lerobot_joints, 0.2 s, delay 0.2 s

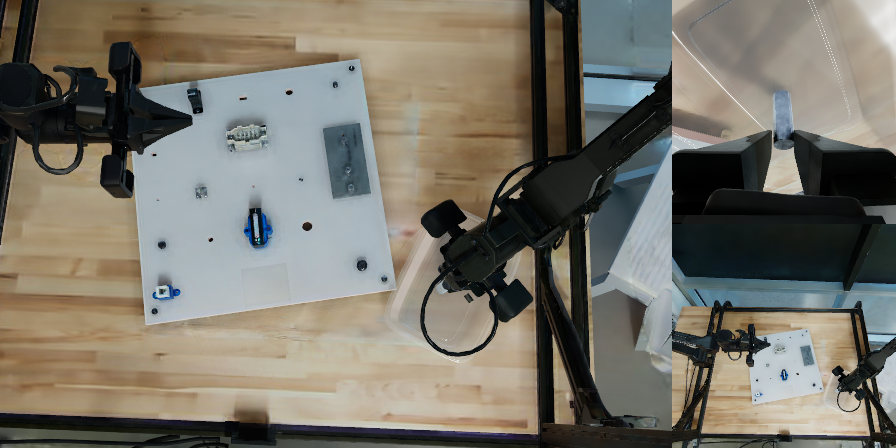R joints 38 57 22 -25 0 0, 180 142 55, 39 31 -86, -62 78 0, 16. Camera 342 327 1142, 1 -24 -97, -100 -2 0
{"j1.pos": 38.2, "j2.pos": 56.9, "j3.pos": 21.7, "j4.pos": -25.1, "j5.pos": -0.2, "j6.pos": -0.3, "grip.pos": 20}

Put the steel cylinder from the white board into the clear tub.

{"j1.pos": 38.1, "j2.pos": 57.2, "j3.pos": 21.6, "j4.pos": -24.8, "j5.pos": -0.2, "j6.pos": 0.1, "grip.pos": 48}
